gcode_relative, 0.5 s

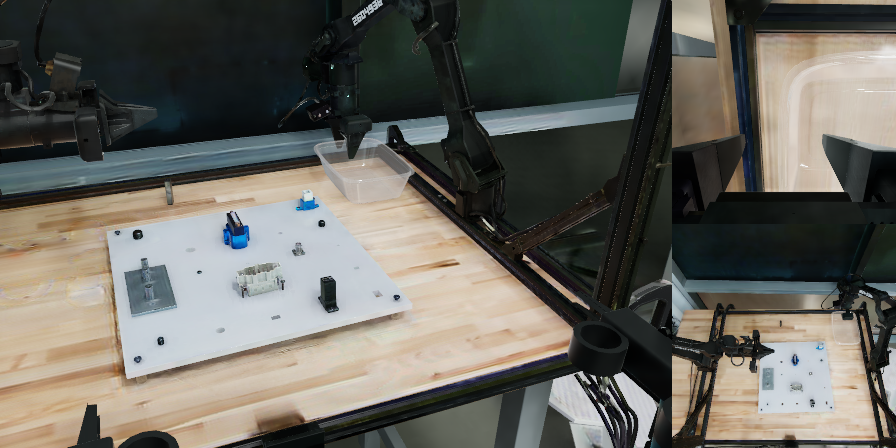R 128 -336 42, -2 4 -100, 0 100 4, 71. Camera 573 850 522, -30 -83 -47, -94 34 0

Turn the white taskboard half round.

G91 G1 X43.7 Y69.3 Z49.2 A-0.4 B0.2 C-22.2 S72.3
